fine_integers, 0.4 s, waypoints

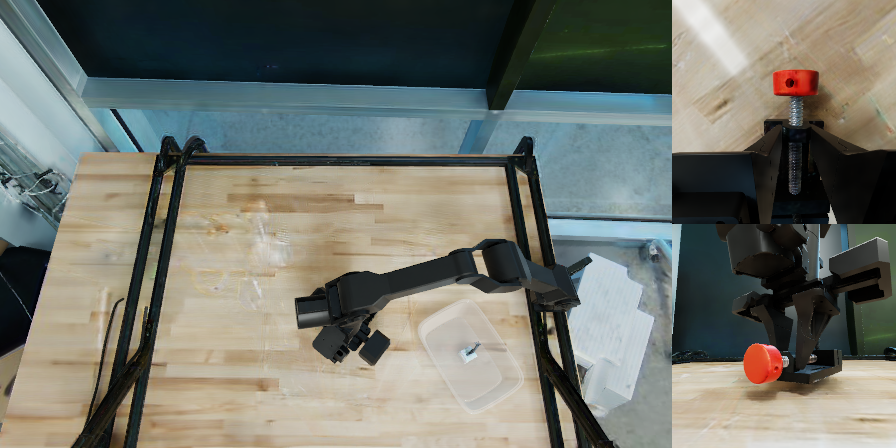R 460 95 37, 8 10 -99, 79 -62 0, 20. Camera 469 306 1045, 1 -43 -90, -100 -2 0
45997,9521,3653,-27654,-13483,-1796,2012

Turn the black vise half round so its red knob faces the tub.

45782,9420,3843,-25137,-17563,-1686,0
